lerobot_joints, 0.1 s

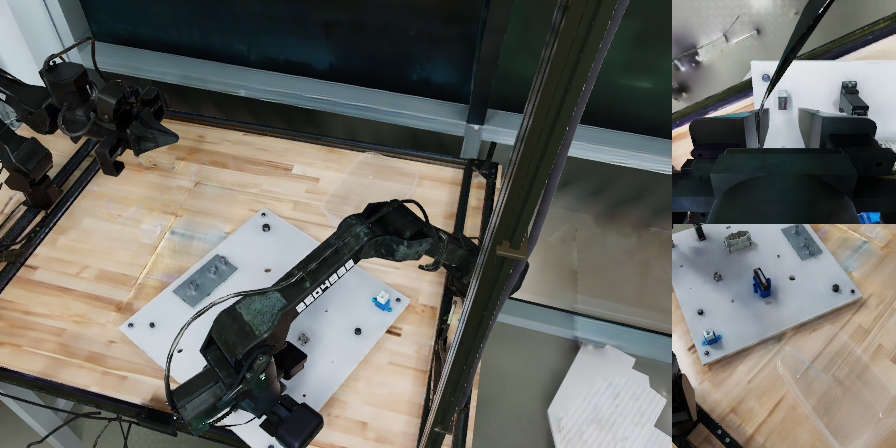R joints 53 131 115 -74 0 167, 265 355 88, -2 -1 -100, 91 -41 -1, 25. Camera 76 640 905, 17 -63 -76, -97 -26 -1
{"j1.pos": 53.3, "j2.pos": 131.3, "j3.pos": 114.6, "j4.pos": -74.5, "j5.pos": 0.2, "j6.pos": 167.2, "grip.pos": 32}

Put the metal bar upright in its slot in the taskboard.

{"j1.pos": 53.3, "j2.pos": 132.0, "j3.pos": 122.2, "j4.pos": -81.7, "j5.pos": 0.2, "j6.pos": 167.2, "grip.pos": 32}
